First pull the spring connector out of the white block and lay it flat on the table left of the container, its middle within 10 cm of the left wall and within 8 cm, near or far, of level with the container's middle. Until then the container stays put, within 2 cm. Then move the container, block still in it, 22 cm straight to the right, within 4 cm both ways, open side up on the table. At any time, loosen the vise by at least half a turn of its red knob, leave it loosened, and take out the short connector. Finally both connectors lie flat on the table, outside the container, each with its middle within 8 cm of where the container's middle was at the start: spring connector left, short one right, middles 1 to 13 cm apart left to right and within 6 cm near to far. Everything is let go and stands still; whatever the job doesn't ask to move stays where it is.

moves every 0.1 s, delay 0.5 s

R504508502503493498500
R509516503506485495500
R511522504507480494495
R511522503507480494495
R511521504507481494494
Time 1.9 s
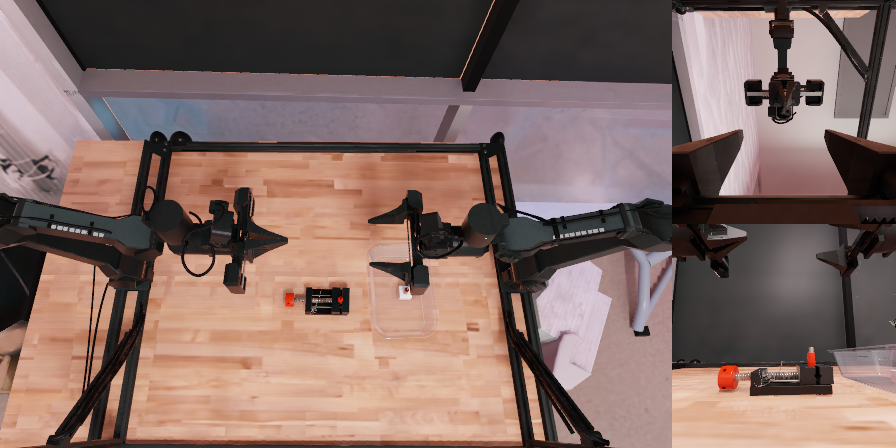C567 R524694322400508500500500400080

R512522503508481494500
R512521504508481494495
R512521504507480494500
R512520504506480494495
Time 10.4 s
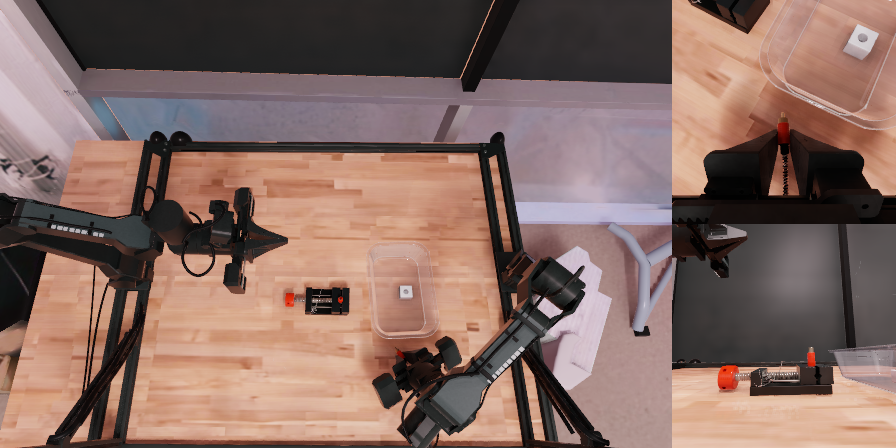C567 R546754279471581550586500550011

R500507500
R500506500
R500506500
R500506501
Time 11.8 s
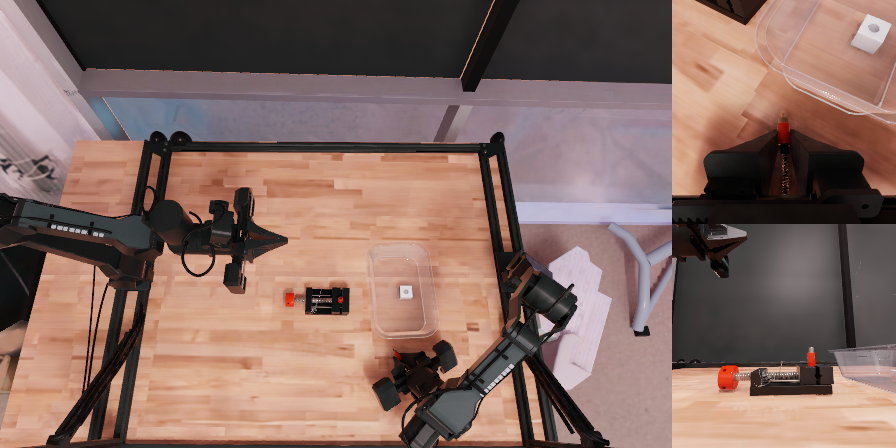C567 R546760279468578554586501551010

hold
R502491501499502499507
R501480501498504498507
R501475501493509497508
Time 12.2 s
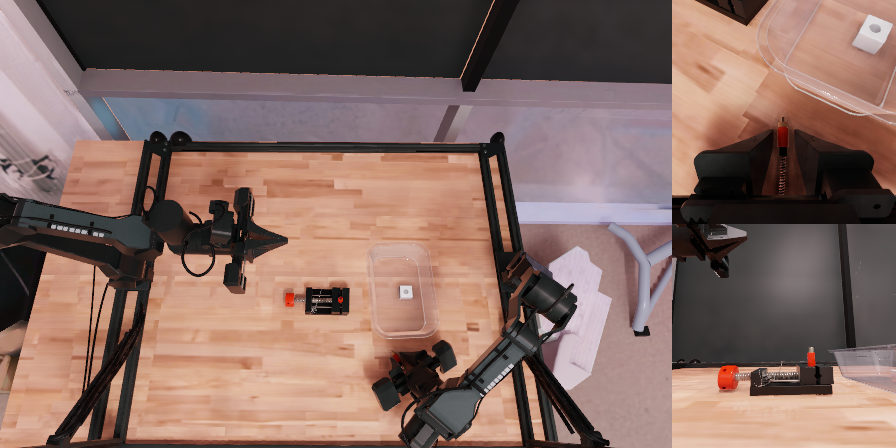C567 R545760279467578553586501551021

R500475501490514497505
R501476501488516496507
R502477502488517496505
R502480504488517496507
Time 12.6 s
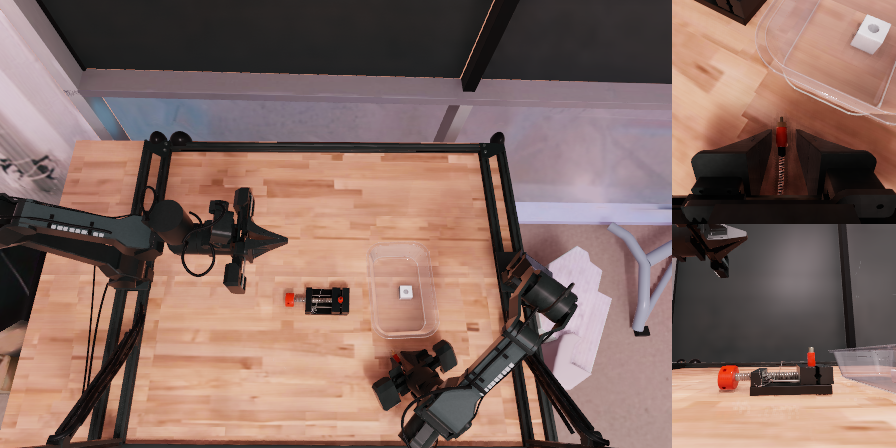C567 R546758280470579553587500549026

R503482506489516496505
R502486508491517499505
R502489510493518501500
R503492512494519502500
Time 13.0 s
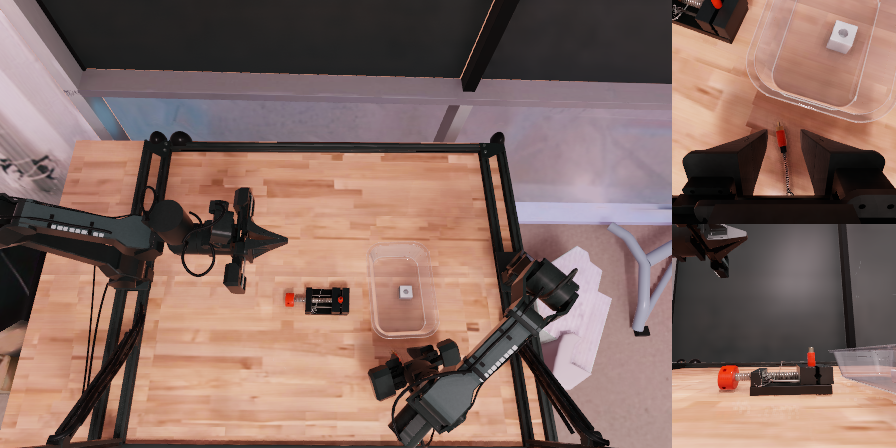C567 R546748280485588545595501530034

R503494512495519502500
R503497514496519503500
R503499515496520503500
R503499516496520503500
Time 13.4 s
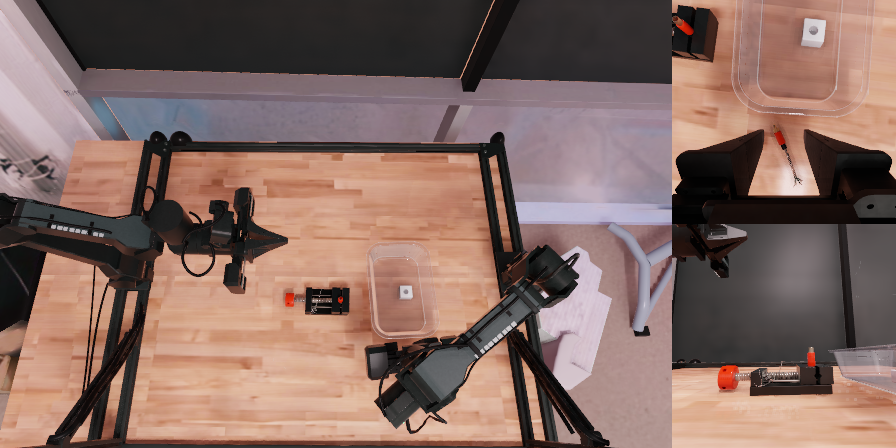C567 R547742284496593536600502506040

R503499517496520503500
R504500516496519503500
R503500517496520503500
R503499516496520504500
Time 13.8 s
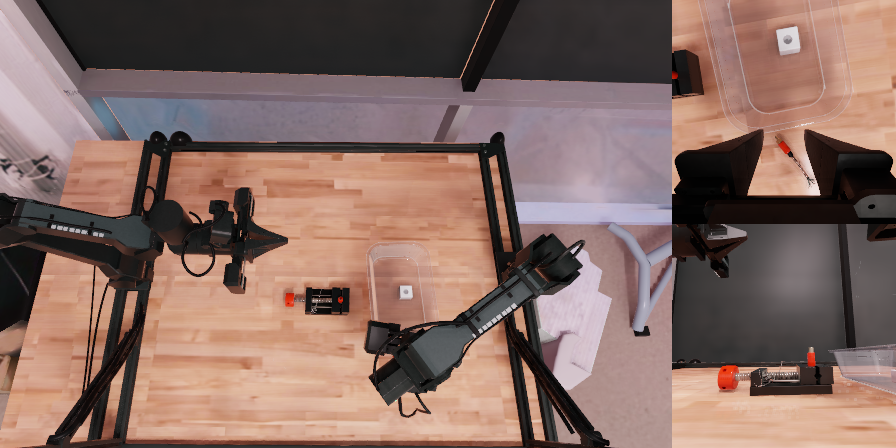C567 R548741289502595531598505479040

R503500517497520503500
R503500516497519503500
R502499516496519503500
R503499516496520504505
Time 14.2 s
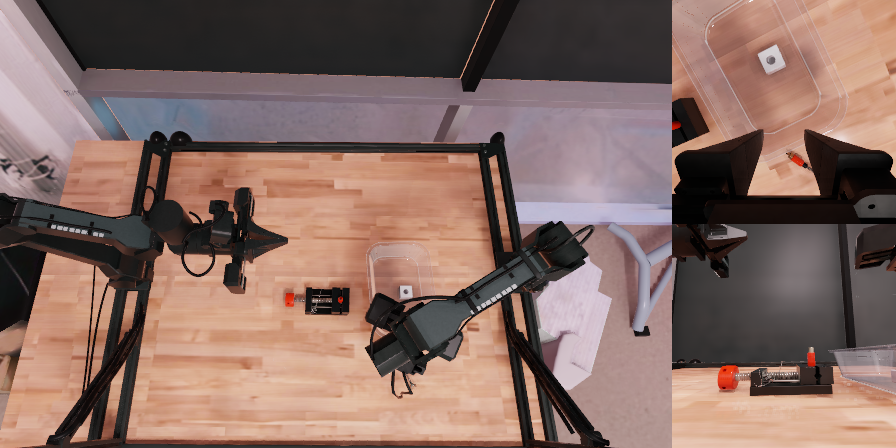C567 R550741296505597525588507453040

R503501516496520503505
R503501515496520503500
R502502514496520503500
R502504512496519504500
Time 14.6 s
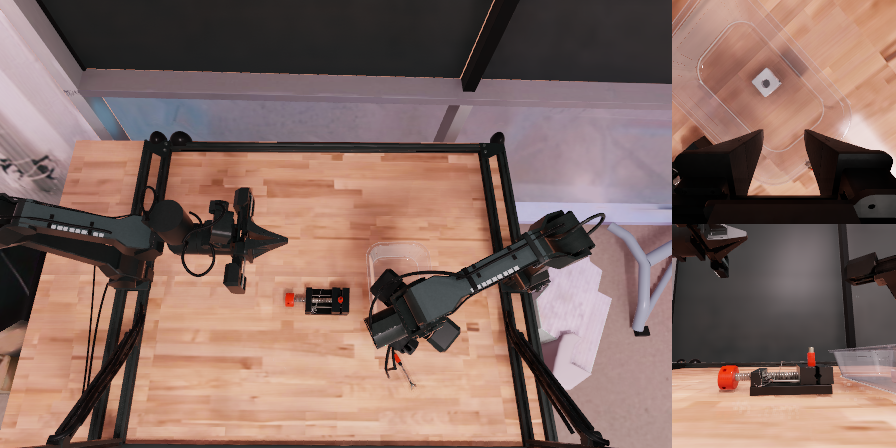C567 R551740303507598519571508430040

R502505510496519504500
R501506508496519503500
R501507507497517502500
R501506504498512502500
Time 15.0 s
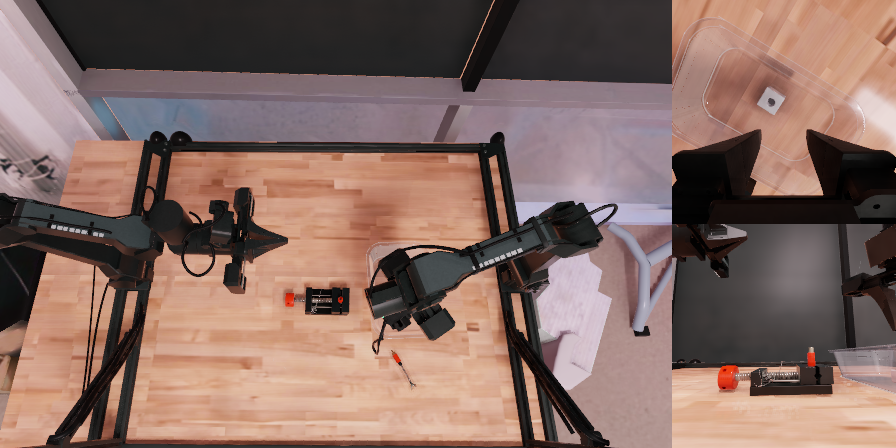C567 R552741310507599512549507413044

R500505502498509502500
R500505501498508502500
R500505500499508501500
R500505500499507501500
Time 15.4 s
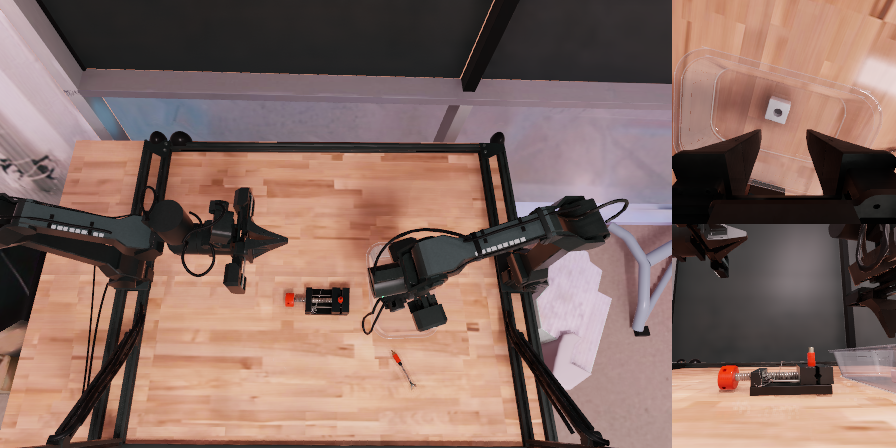C567 R553744313505600506524504403044

R499505500498507502500
R500504500499505501500
hold
hold
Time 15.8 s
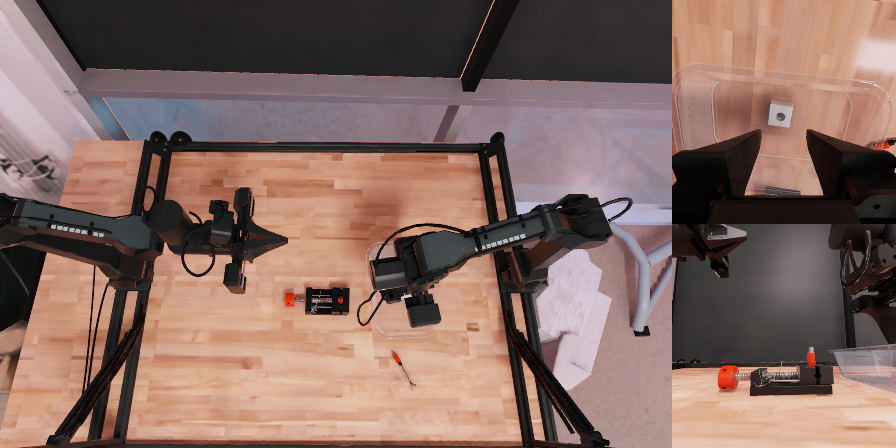C567 R553746314503600504513503401044

hold
hold
hold
R499510502
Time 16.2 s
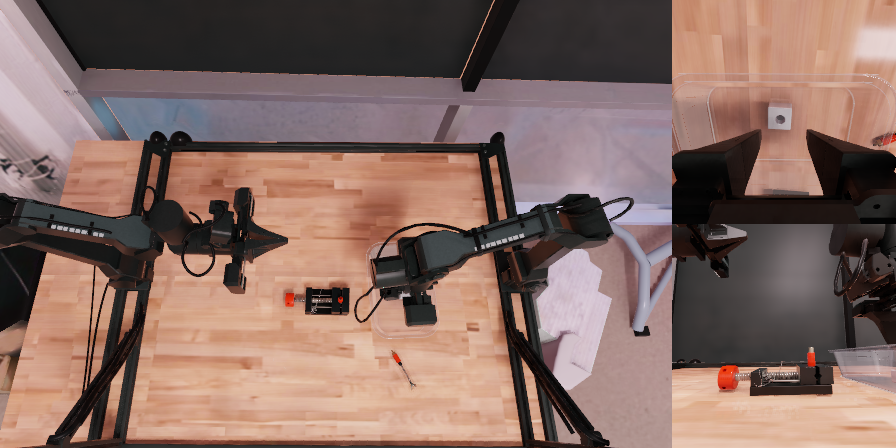C567 R553747314502600502506502400044

R499520503499501501500
R500516503
R500514502
R499514501
R501516502
R500513501
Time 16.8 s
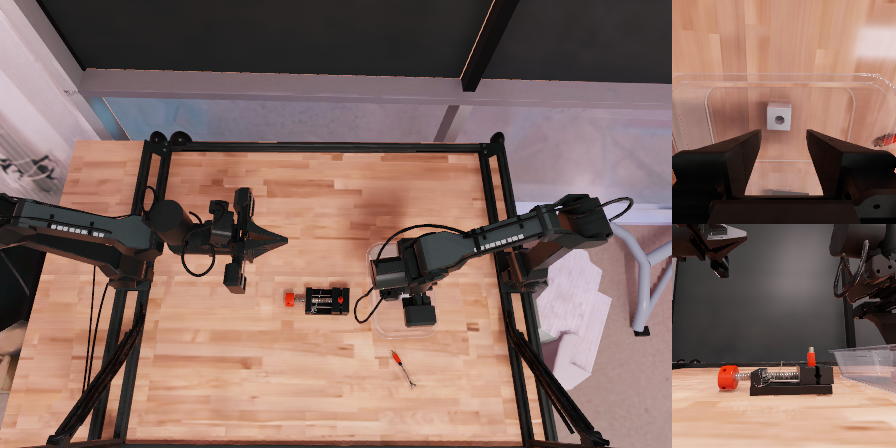C567 R553751315502600502505502400044

R501511500
R500508499
R500505499
R501502500499500500466
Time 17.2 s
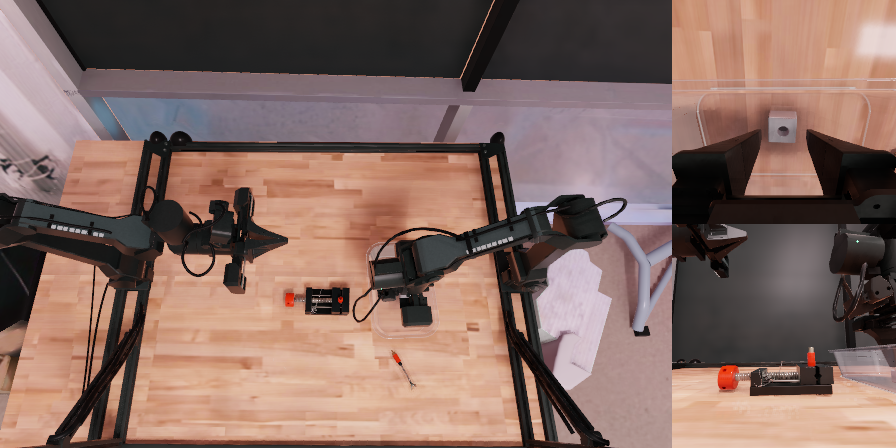C567 R553756315501600502505501400044

R501501500499500500466
R501501500500501500477
R500500500500501500482
R500500500500500500482
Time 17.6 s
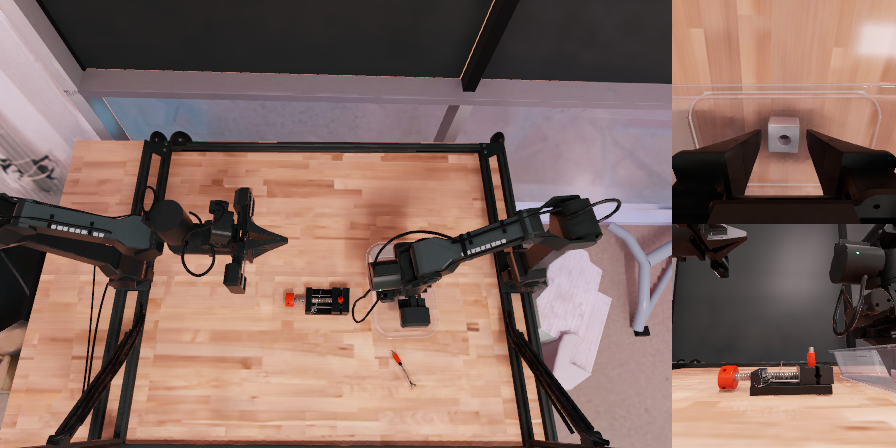C567 R553760315501600502505501400044

R500500500500500500482
R500495500
R500490500
R500492500
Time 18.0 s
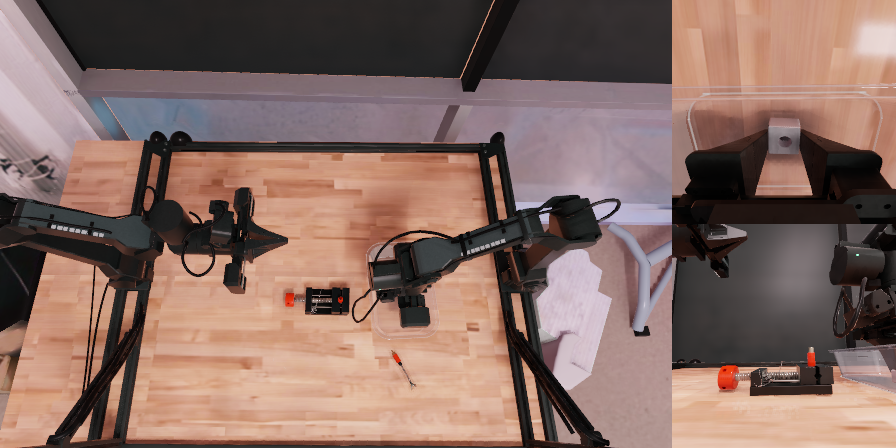C567 R553760315501600501504501400029

R500497500
hold
hold
R501501513
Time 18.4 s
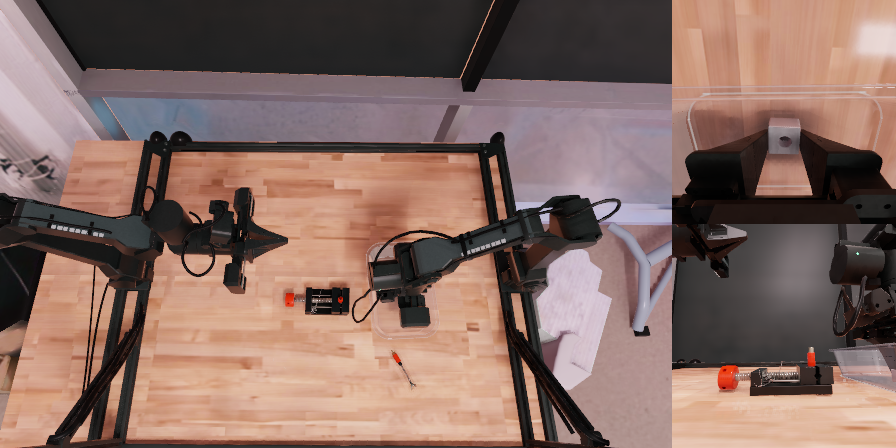C567 R553758315501600501504501400029

R499500527
R500500535
R500500536
R500500535
R500500535
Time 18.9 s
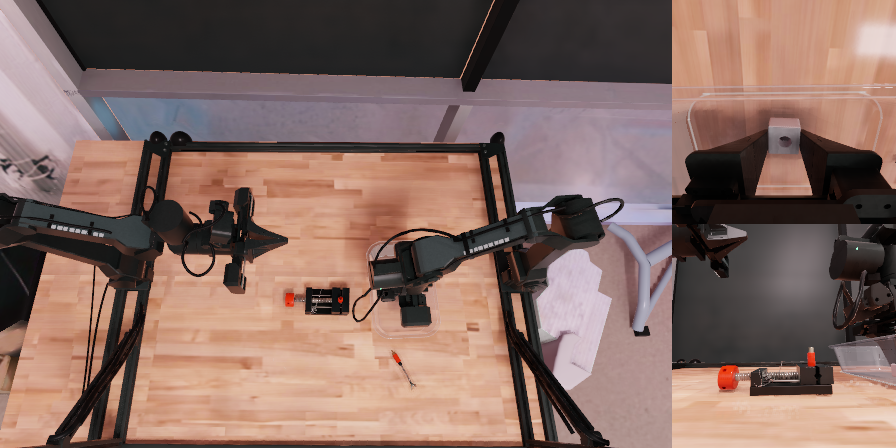C567 R553757317501600501504501400029

R499500535
R499500535
R499500535
R499500536
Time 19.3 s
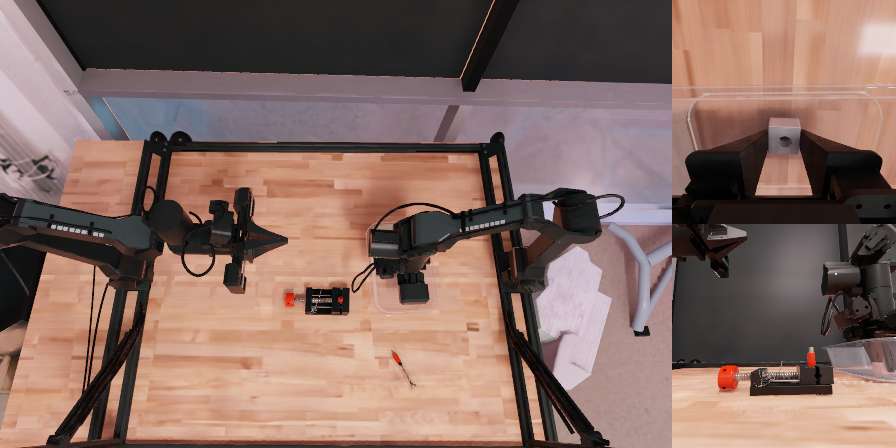C567 R553757331501600500504500400029

R500500535
R499500533
R499500530
R499500524
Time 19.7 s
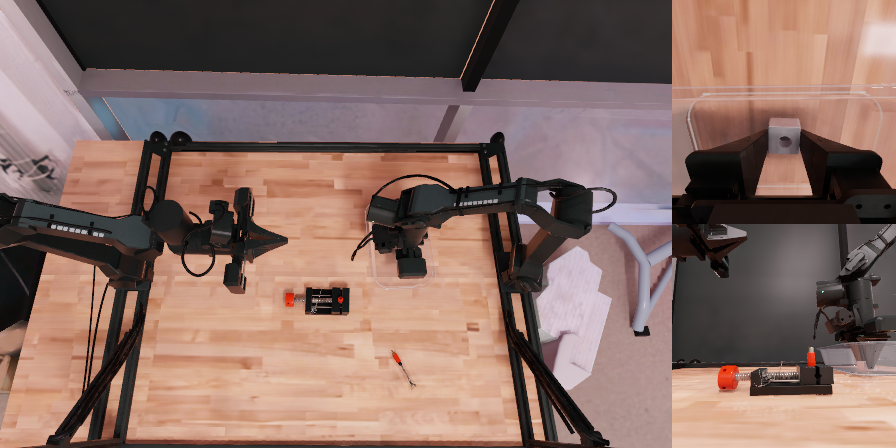C567 R553757345501600500504500400029

R500501520
R500501513
R500500511
R500500510
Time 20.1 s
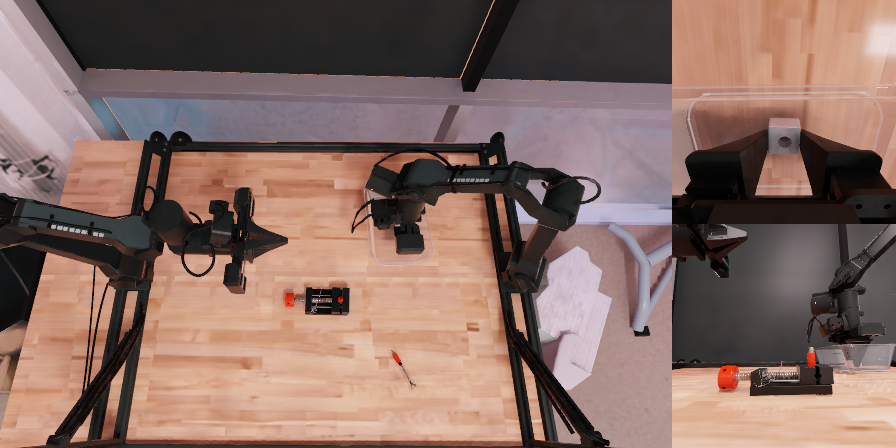C567 R552757359501600500504500400029

R500500509
R499500507
R499500506
R500500506
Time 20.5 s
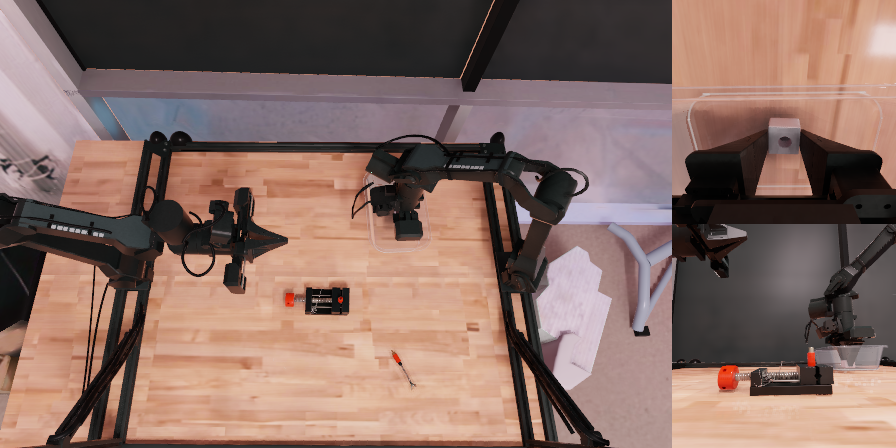C567 R552758365501600500504500400029

R500500506
R500500505
R500500503
hold
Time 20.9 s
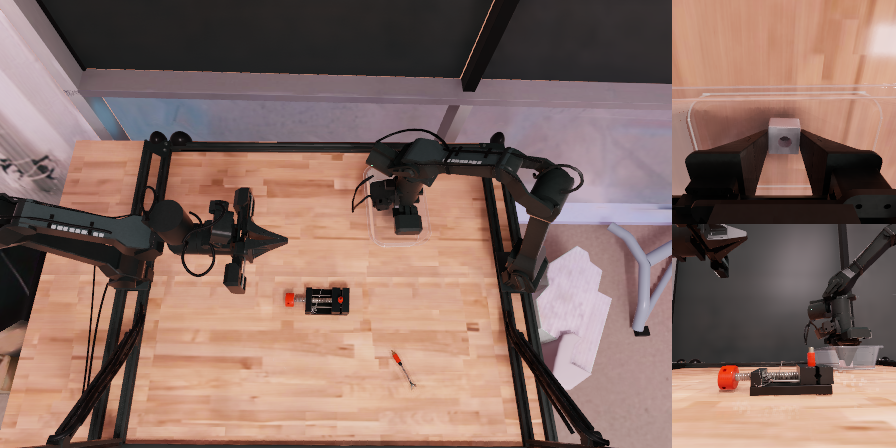C567 R552758368501600500504500400029

hold
hold
hold
hold
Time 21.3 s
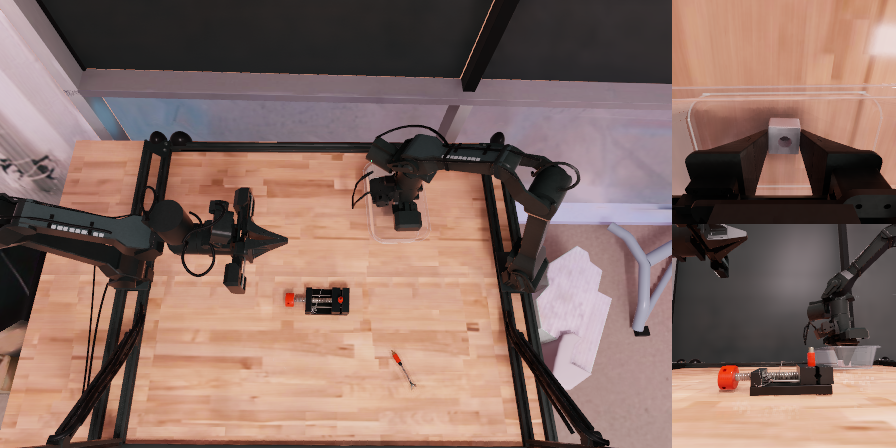C567 R552757370501600500504500400029

hold
R499503500
R500506500
R501506500
R500505500
R500503499
R501503500
R501502499500500499514
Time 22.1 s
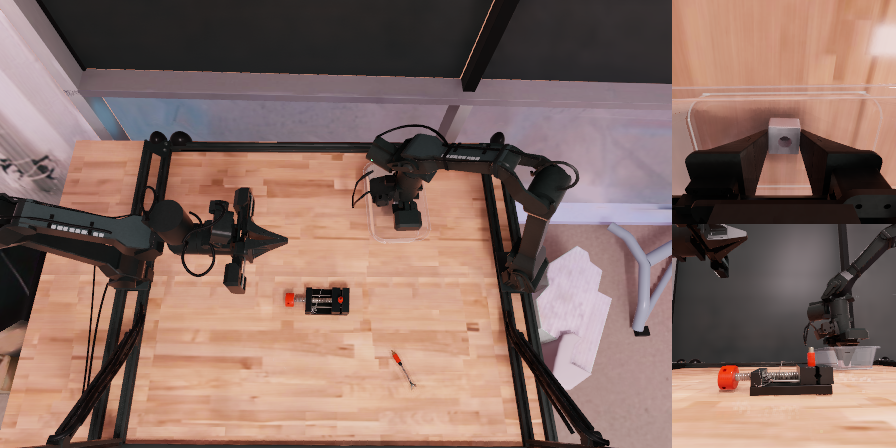C567 R552758370501600500504500400029

R501501500500500499511
R500501500500500500509
R500500500
hold
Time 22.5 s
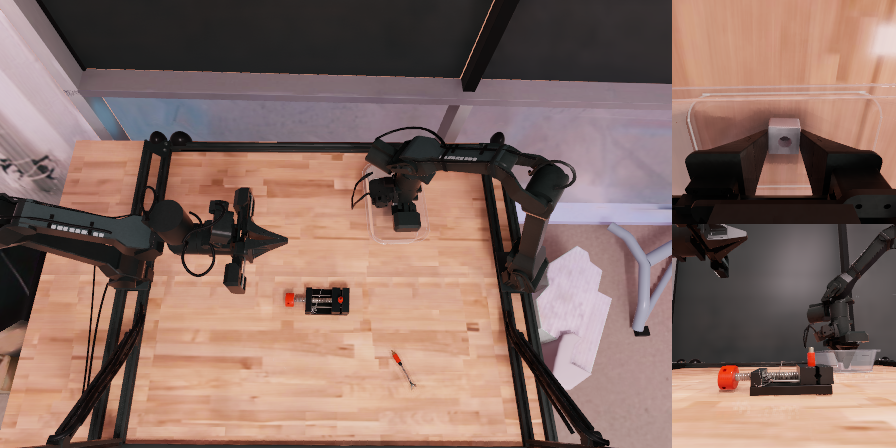C567 R552760370501600500504500400029

hold
R498485497
R497471494
R488458486503500503508
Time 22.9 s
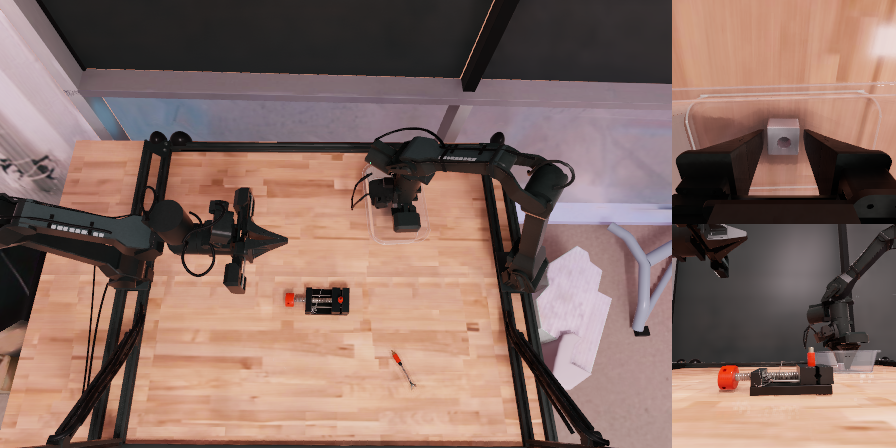C567 R552760370502600500504500400039

R481455479506500506508
R477467475506500506507
R477481474504500505500
R477488474504501504500
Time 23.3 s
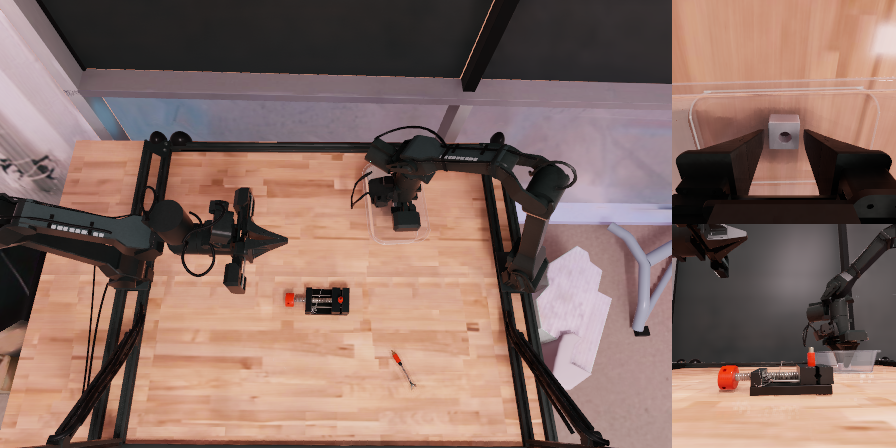C567 R551755369501600500505500400039

R486492484503501503500
R485497483502500503500
R481500479503500503500
R475501472504500504500
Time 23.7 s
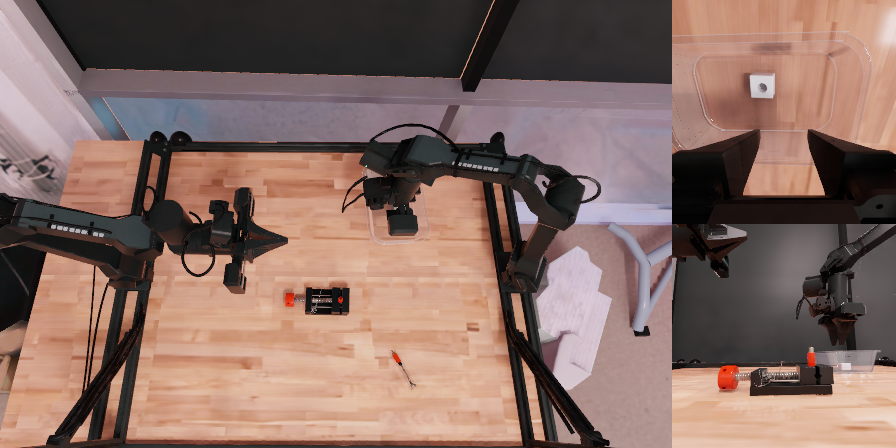C567 R543742360495600506505507400048

R484500483503501503500
R484501483502501503500
R480501477503500503500
R475500472504500504500
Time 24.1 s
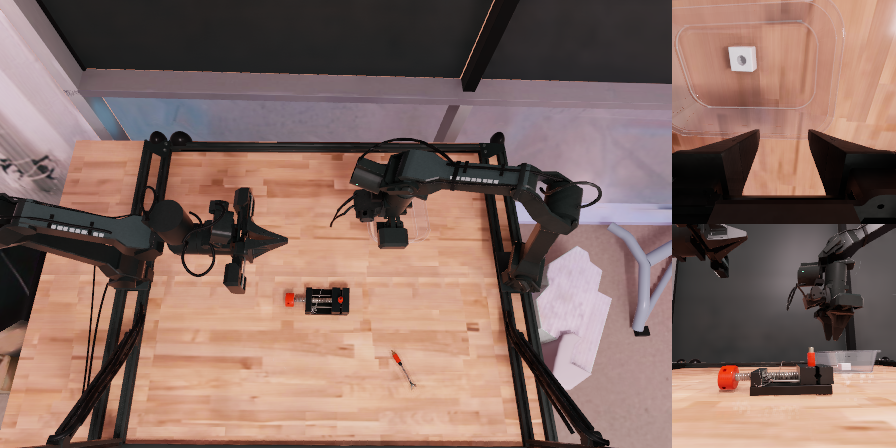C567 R536740352490599511504511401048

R484500482502500503500
R484500483502501503500
R480501478503501504500
R475501471504500504500
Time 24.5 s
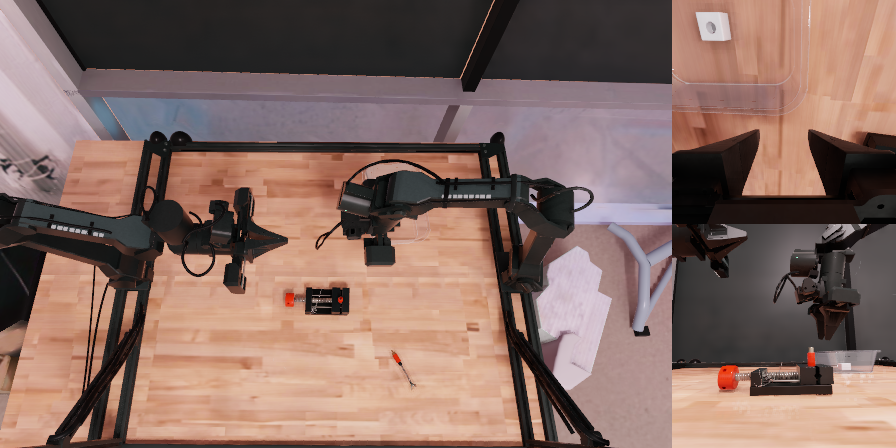C567 R528740343486598515503516401048

R484500483503500503500
R484500483503500503500
R480500478503501503500
R476501471503500504500
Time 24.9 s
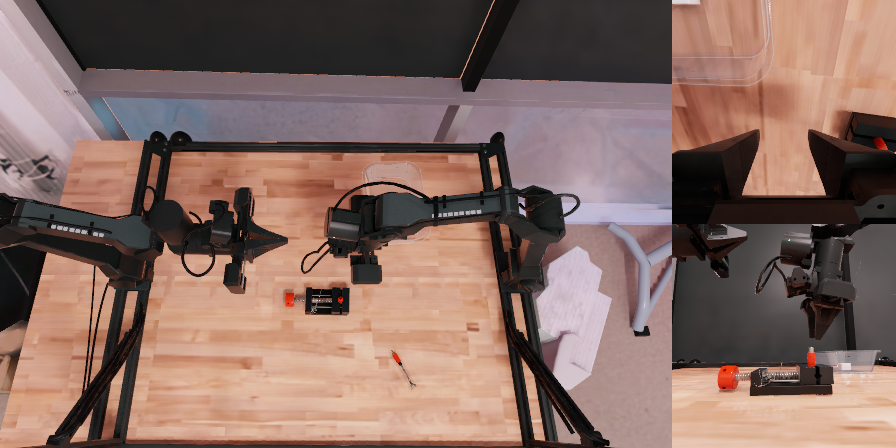C567 R520740334481596519503520402048

R484500482502500503500
R484501484503501503500
R480500478503501503500
R476500471504501504500
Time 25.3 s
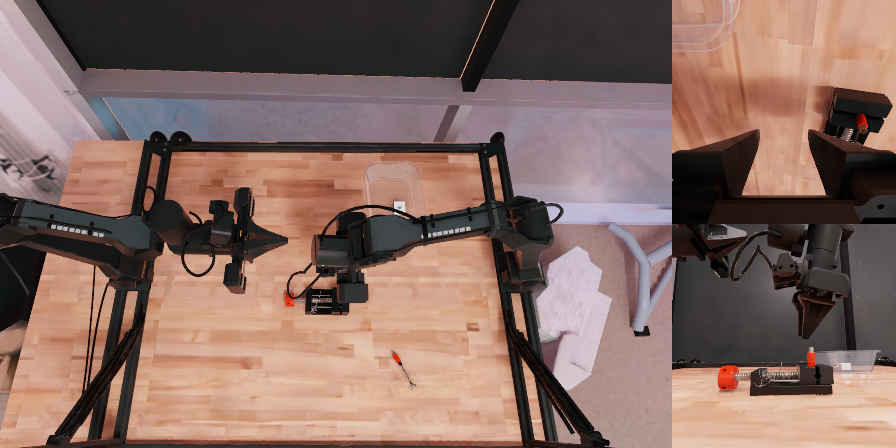C567 R512741325477594523502524403048

R484500481502500503500
R483505486503500503500
R480508486503500504500
R479507484504500504500
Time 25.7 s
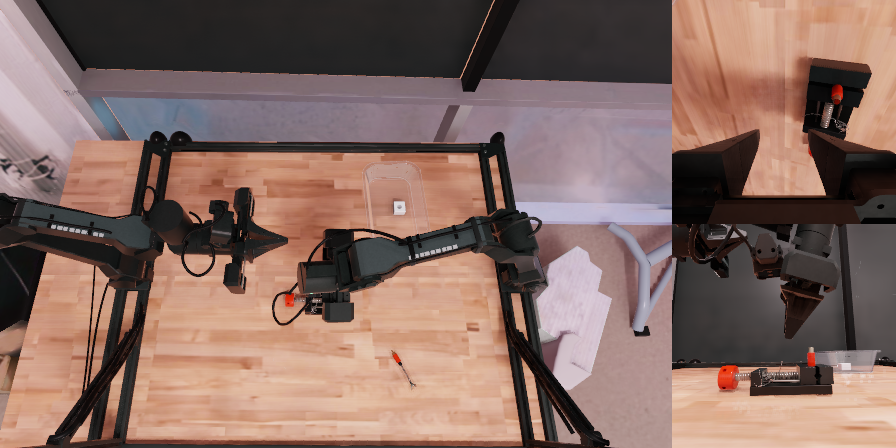C567 R504741317473592527500528404048

R484506487503501503500
R490504492
R493507498501500502500
R494508501
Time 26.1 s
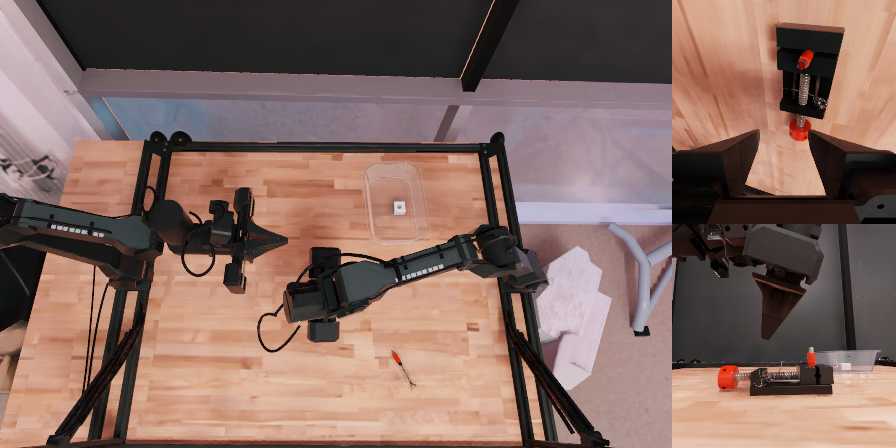C567 R497743309469590531499533405048

R495509503502500501500
R495507502
R496506501501500501500
R497505501
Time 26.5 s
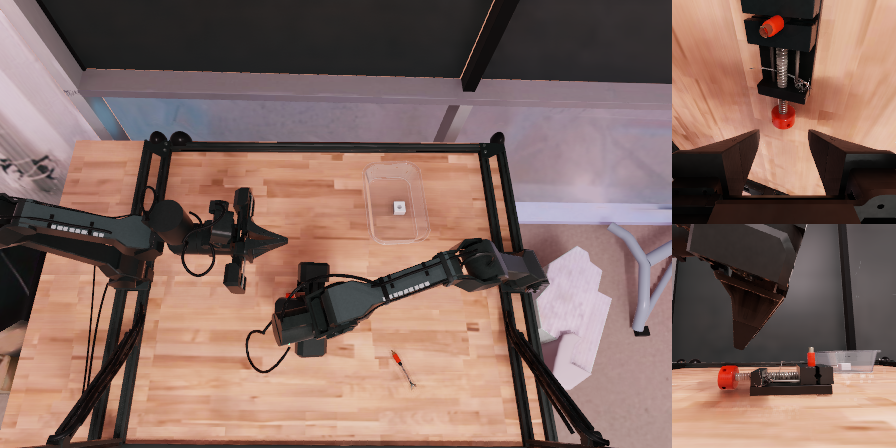C567 R492746305466588534498535406048

R497505501501500501500
R497505502
R498505502
R499503500
